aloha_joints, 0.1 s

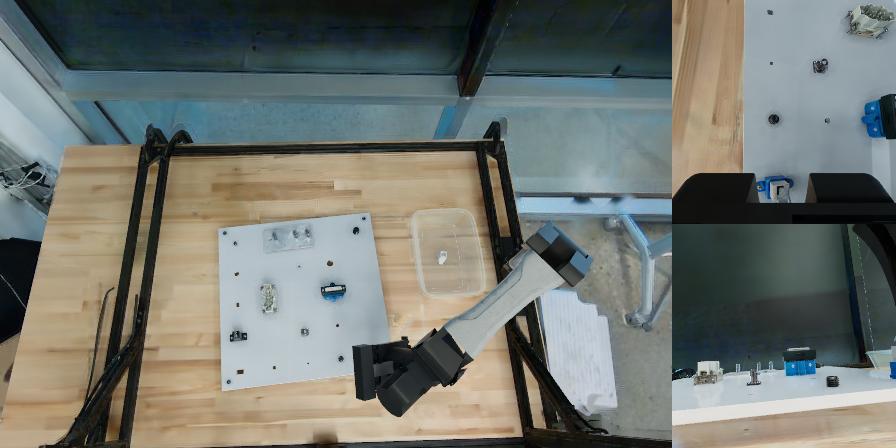R joints 38 107 82 -46 28 26, 338 188 84, 51 -20 -84, 6 -96 26, 7. Camera 456 289 1058, -2 -38 -92, -100 2 2
[0.672, 1.873, 1.429, -0.806, 0.493, 0.459, 0.09]

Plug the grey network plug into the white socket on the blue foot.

[0.672, 1.879, 1.438, -0.814, 0.488, 0.456, 0.00]
